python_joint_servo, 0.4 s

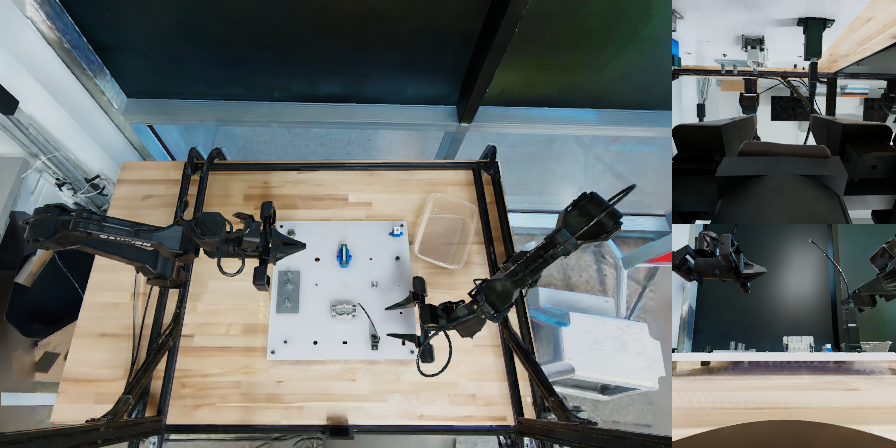R joints 37 80 22 37 35 11, 342 130 137, 95 0 -32, -1 100 -2, 53. Camera 464 279 1022, 0 -41 -91, -100 1 -1
arm.servo_j([0.637, 1.395, 0.388, 0.638, 0.604, 0.186])
arm.gripper.move(0.053)

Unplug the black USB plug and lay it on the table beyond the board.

arm.servo_j([0.699, 1.508, 0.398, 0.697, 0.655, 0.237])
arm.gripper.move(0.050)
